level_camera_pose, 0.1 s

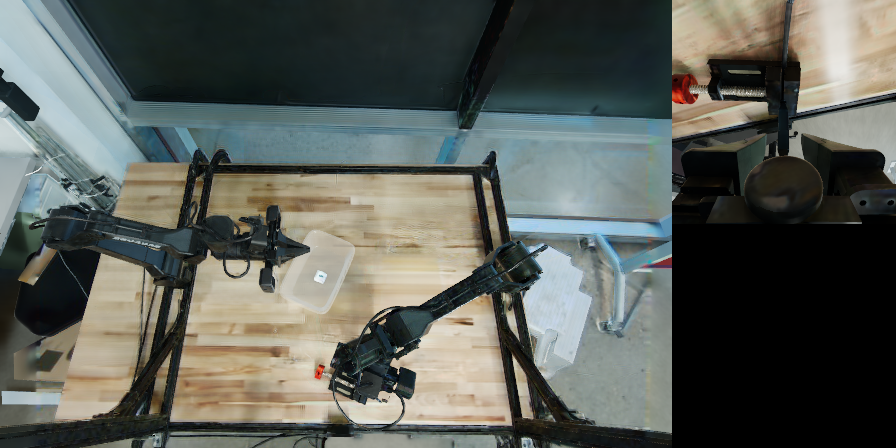R 66 950 17, -21 83 -52, 93 1 -36, 34. Camera 1039, 0 91 42, 100 0 0
R517738254479583448593501464034

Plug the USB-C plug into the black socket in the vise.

R516737254479583448593501464040
